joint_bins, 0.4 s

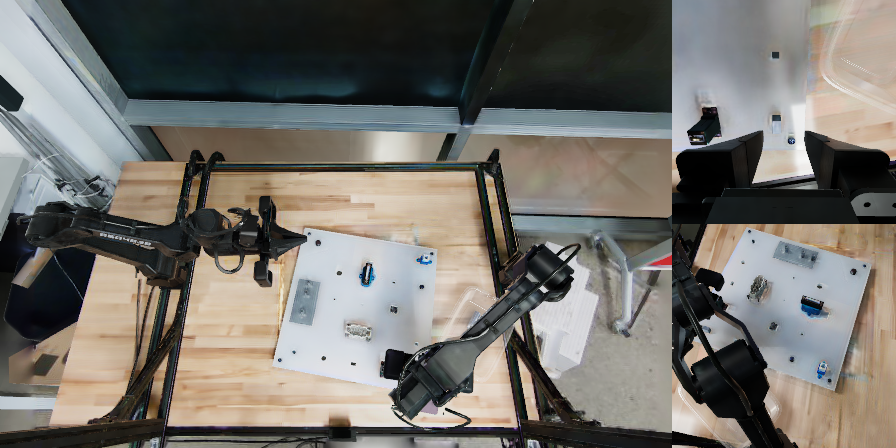R joints 42 114 89 -67 0 -39, 273 241 90, -4 -3 -100, -99 17 3, 37. Camera 469 302 1031, 1 -42 -91, -100 -1 0

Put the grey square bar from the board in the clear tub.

128 133 130 131 128 126 121
